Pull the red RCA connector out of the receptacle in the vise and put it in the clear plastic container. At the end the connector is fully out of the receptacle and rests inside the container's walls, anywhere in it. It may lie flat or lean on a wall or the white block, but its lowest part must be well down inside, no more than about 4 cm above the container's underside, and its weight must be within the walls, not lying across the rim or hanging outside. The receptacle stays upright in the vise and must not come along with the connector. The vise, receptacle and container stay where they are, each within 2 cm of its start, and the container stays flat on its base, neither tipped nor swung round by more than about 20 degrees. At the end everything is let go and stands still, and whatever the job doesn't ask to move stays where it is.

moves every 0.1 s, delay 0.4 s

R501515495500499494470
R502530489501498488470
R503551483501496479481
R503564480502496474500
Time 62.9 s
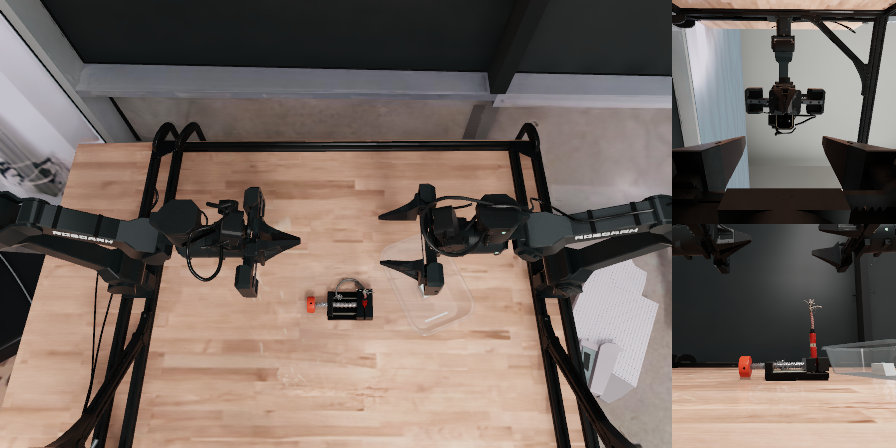C565 R511686330400505501499500400080

R501569480502495472500
R500569481502495473500
R498558487501496477500
R497548490501496481500
R496532496501498487500
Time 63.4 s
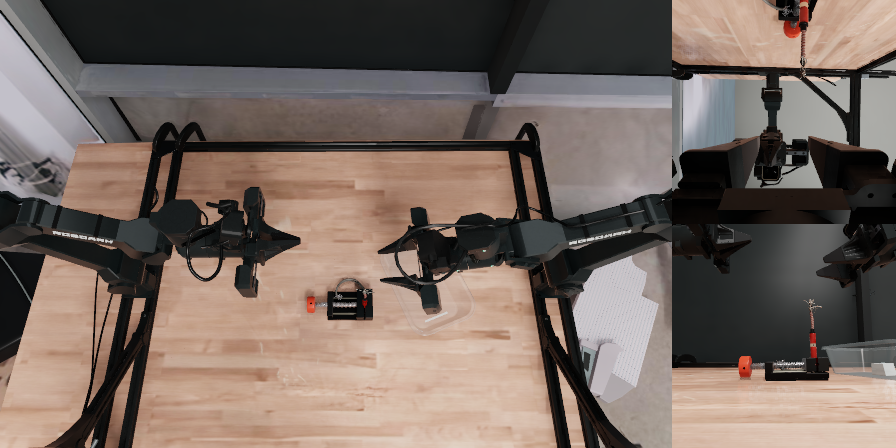C565 R512707324406535496504501400050

R496523498501499491500
R497511499500499496500
R499503499
hold
hold
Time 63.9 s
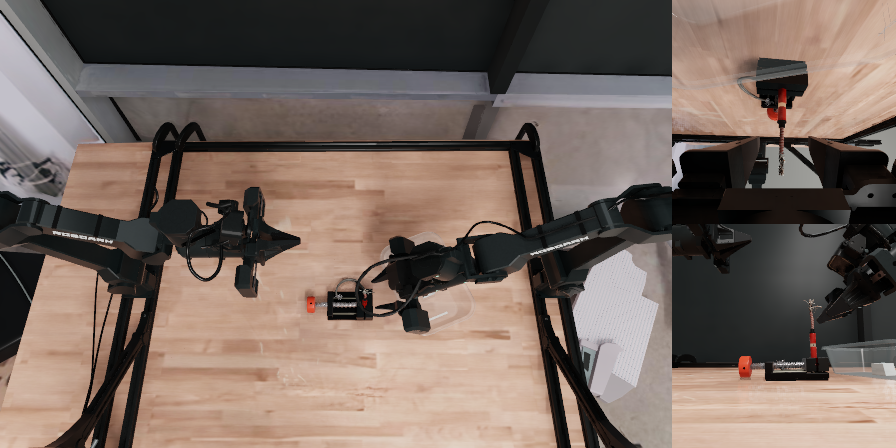C565 R511733319424565493510500400050

hold
R494508500500500500485
R488515501500500500485
R486516501500500500491
R487514499
